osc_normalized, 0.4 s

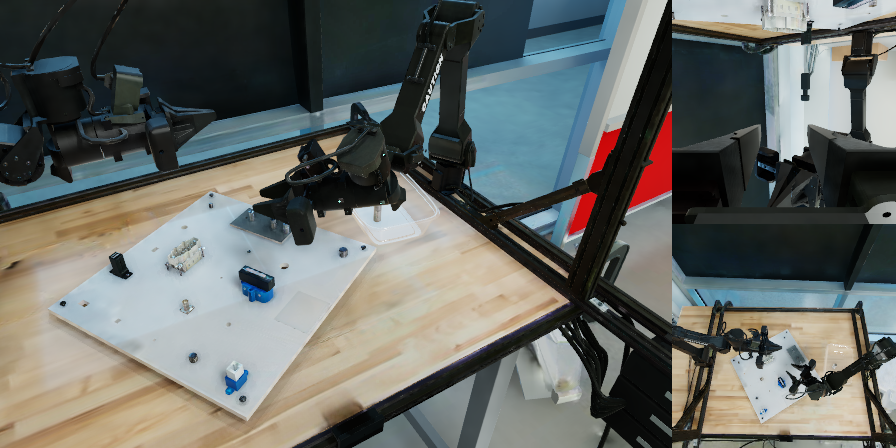R 443 73 168, 79 -58 -21, 60 80 2, 38. Camera 656 680 588, -39 -70 -59, -87 49 0

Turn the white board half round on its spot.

[0.136, 0.124, -0.230, 0.061, 0.069, -0.278, 0.08]
